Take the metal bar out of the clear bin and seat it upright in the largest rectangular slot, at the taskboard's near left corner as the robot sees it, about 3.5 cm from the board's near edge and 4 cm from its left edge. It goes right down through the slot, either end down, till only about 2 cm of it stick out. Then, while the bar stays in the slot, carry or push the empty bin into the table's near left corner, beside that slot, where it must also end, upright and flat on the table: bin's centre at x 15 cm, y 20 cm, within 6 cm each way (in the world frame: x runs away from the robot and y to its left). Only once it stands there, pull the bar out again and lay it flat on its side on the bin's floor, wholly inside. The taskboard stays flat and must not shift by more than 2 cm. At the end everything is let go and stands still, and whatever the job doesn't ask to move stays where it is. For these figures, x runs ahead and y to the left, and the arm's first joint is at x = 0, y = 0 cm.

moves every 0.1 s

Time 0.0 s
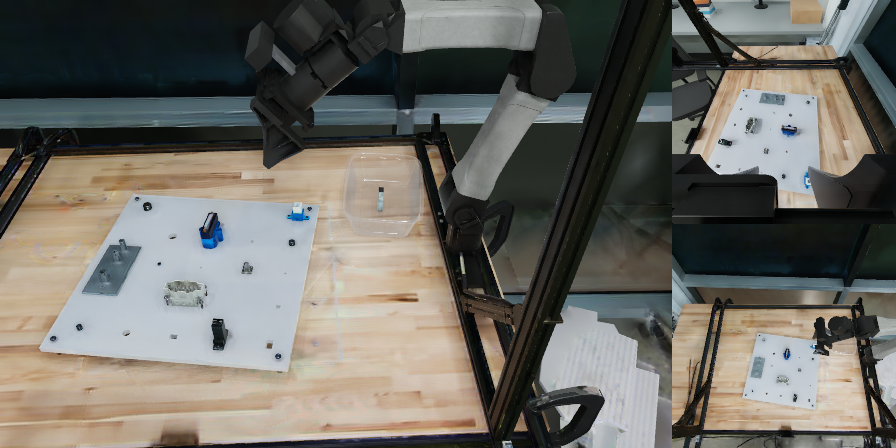C541 R472622433425566499498499600074

R512506508500501495468
R523512516500501490468
R534518523499502486481
R532517517499500487500
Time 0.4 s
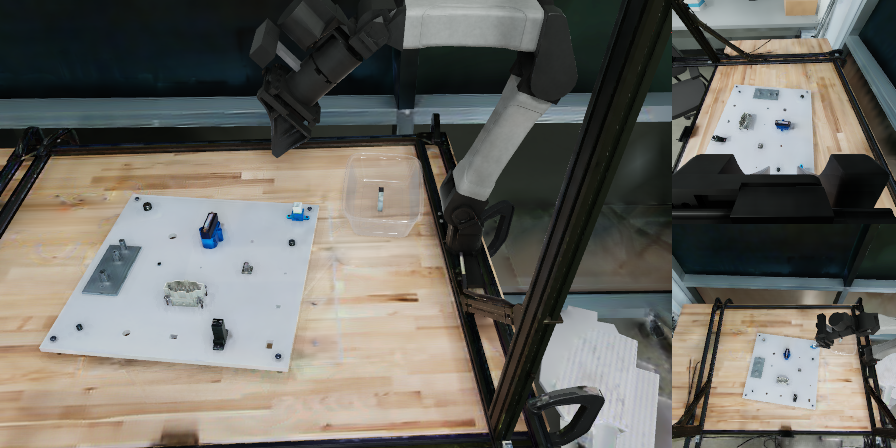C541 R476623439429570502502499600041

R535520513499499485500
R539525513498498482500
R544529517498498480500
R538525513498499483500
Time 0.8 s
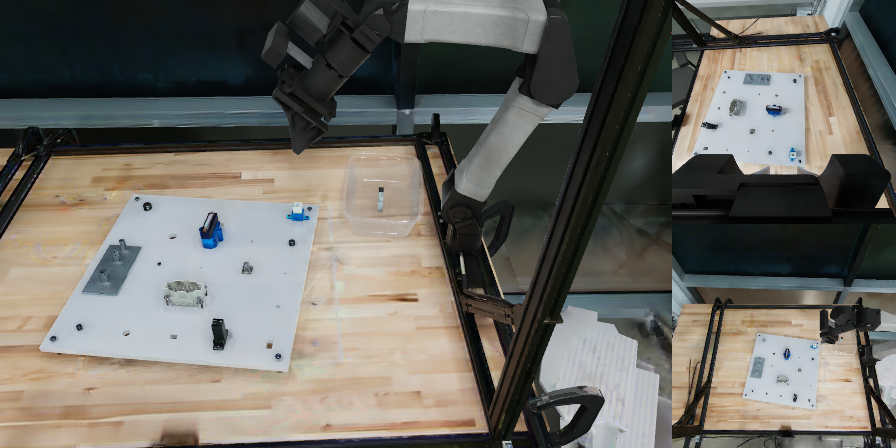C541 R484627446437578504505499600041

R539526511498498482500
R542527511498497481500
R546529515497498479500
R539526511497498483500
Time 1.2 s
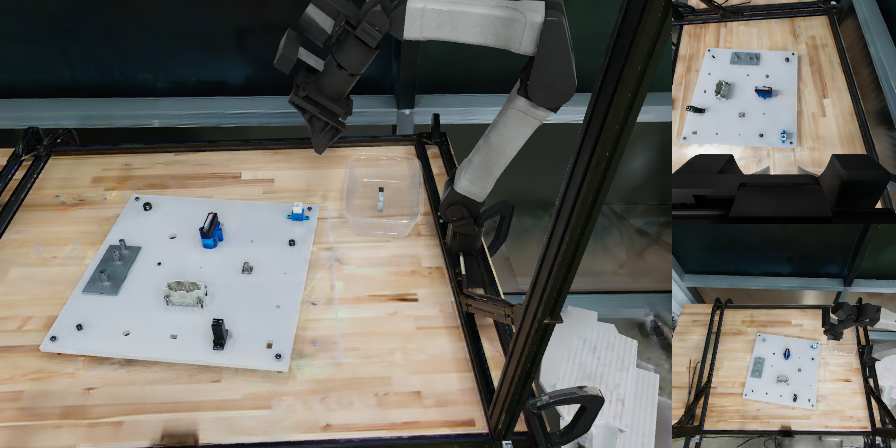C541 R493632452448585505507499600041

R539525509497497482500
R540526510496497482500
R545528516496498480500
R537525511496498483500
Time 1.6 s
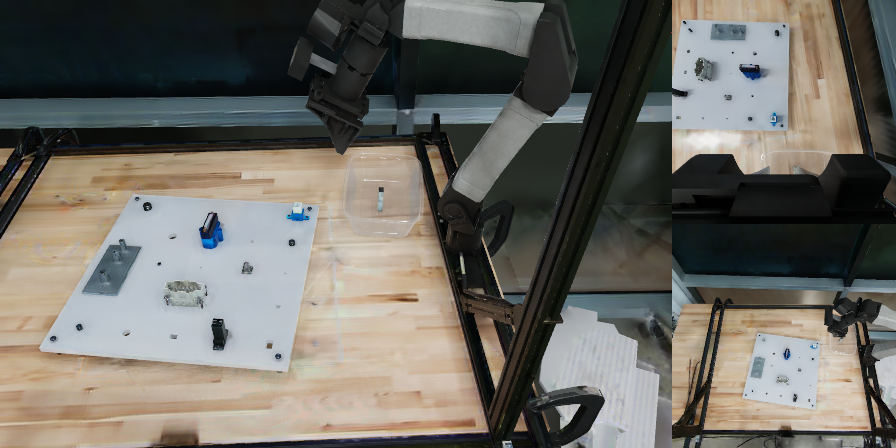C541 R502636458459591505509498600041

R537527508495497481500
R537529509495497481500
R542532513495499479500
R540537513496500477500
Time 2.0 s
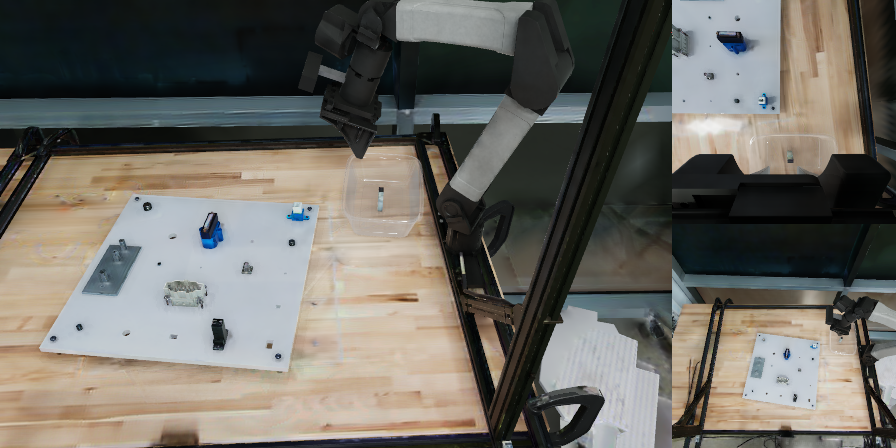C541 R511643463472596503510499600041

R534537509496499478500
R528535506497498480500
R524530505498499484500
R517520505499499489500
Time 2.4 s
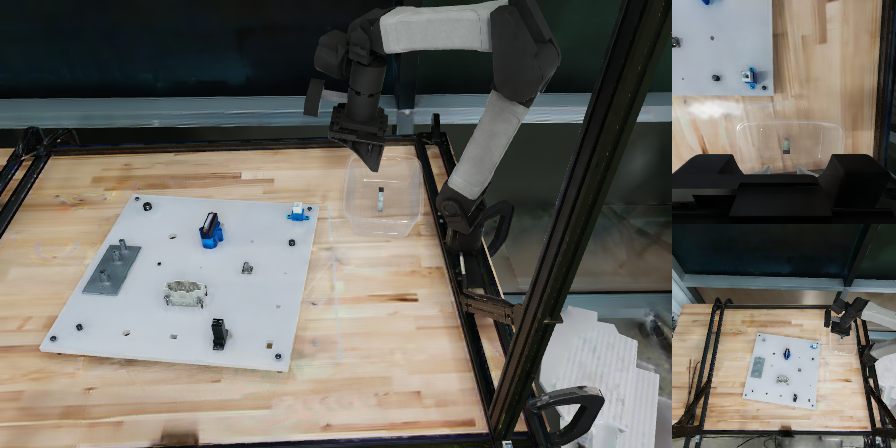C541 R518652465488599500510501600041

R512517504500499491500
R508517503499500492500
R508519501499500492500
R508519500499500492500
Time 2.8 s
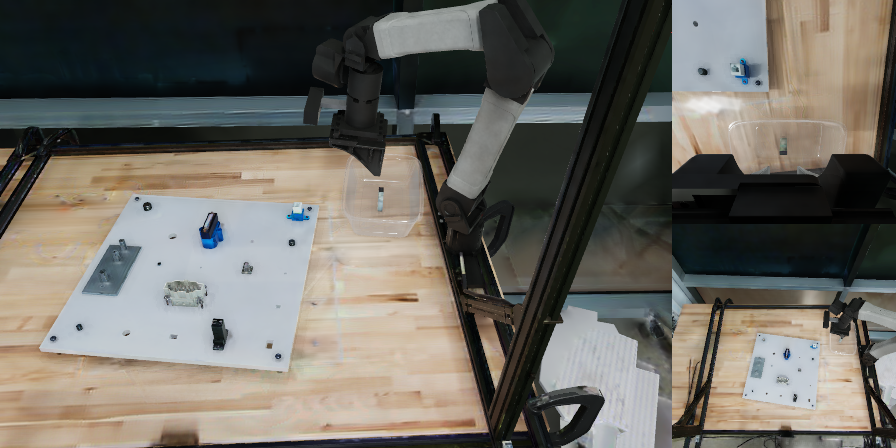C541 R519655466493600500510500600041

R508517499499500492500
R507516499499501493500
R507517499499501493500
R507516498499501493500
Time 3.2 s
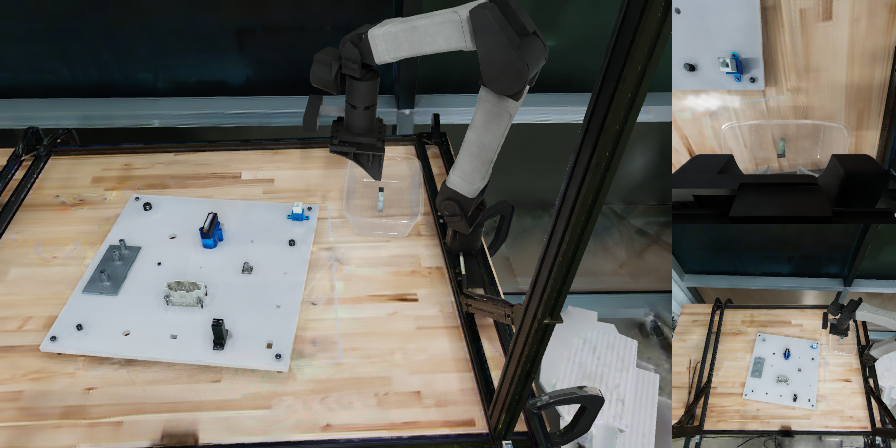C541 R520658467496600501510500599041

R507512497499501494500
R506509497499500495500
R506507496499500496500
R507507496498500496500
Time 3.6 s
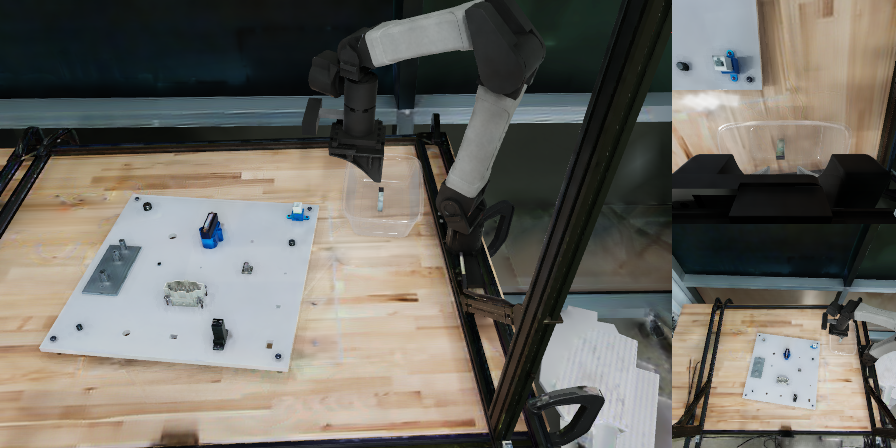C541 R520659467498600501510499599041

R507507496498500496500
R506506496498500496500
R504504498499500497500
R502501499
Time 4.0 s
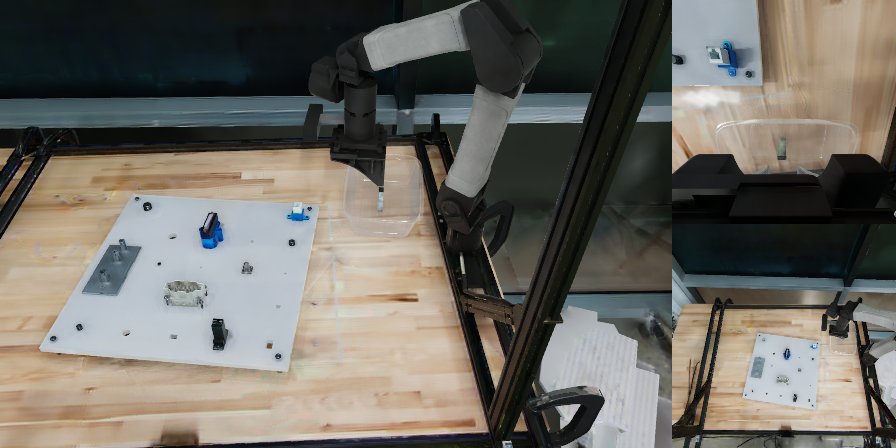C541 R521661467501600500510500599041

hold
hold
hold
R502508498
R502514498
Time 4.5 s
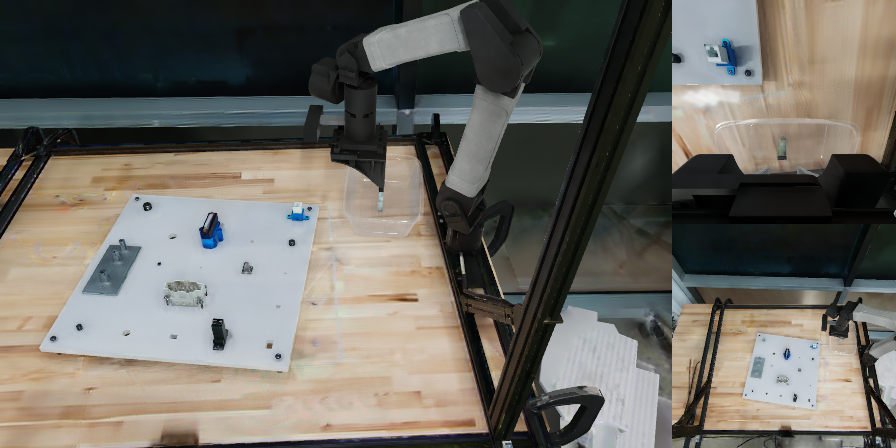C541 R522662466502600499510501599041

R501518498500499500500
R498516501
R495512503502498503500
R494509504502498503500
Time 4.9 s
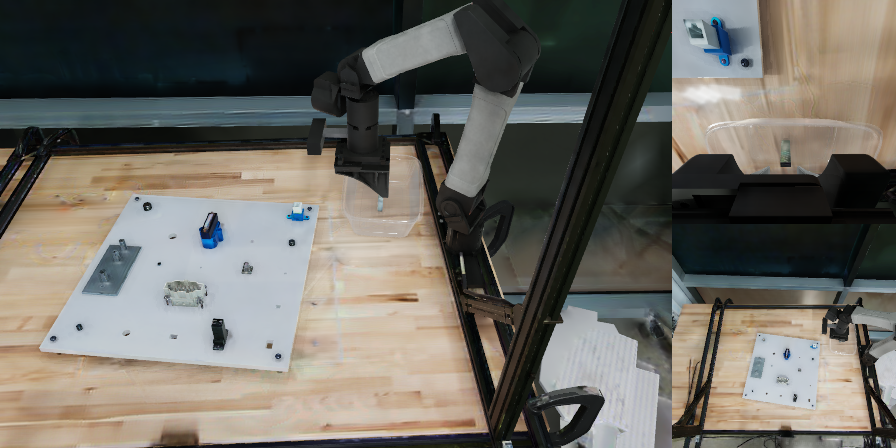C541 R523667465504600498510501600041

R494509504502498503500
R494509504501498503500
R496510503501498502500
R496509503501498502500
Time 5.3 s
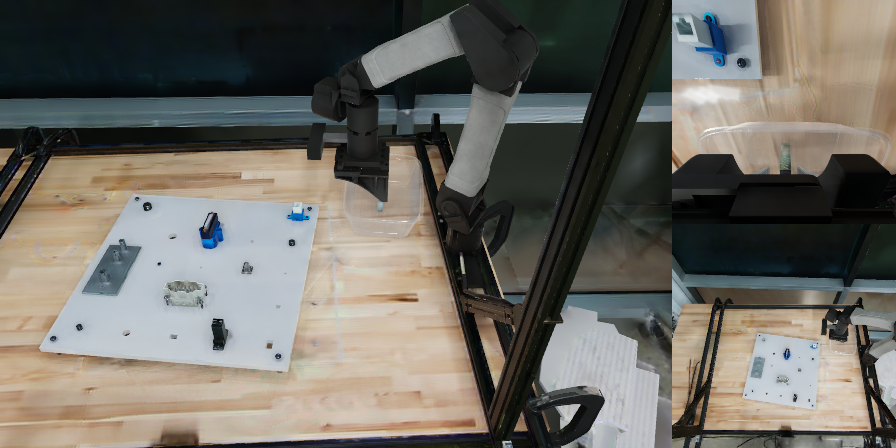C541 R523670465503600498510501600041

R496506503501498502500
R495503503501498502500
R495501504501498502500
R496501503501498502500
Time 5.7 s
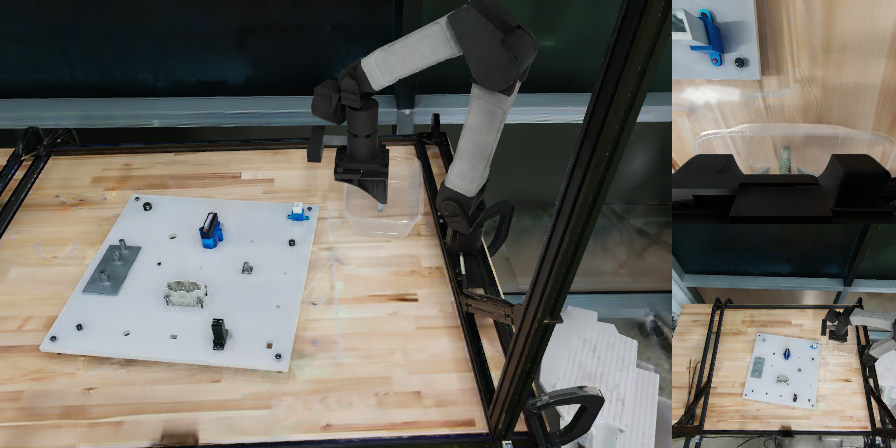C541 R523671465503600499509501600041

R496500503
R496500503
R497500502
R498500502
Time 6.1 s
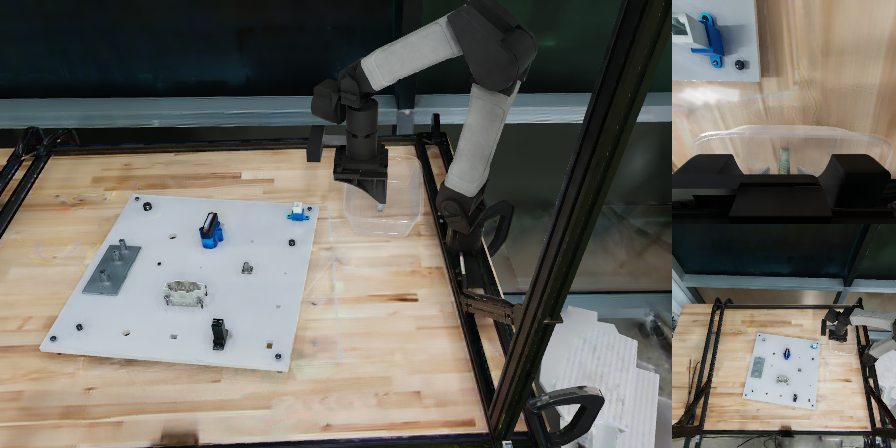C541 R522671465502600499508500600041

hold
hold
hold
hold
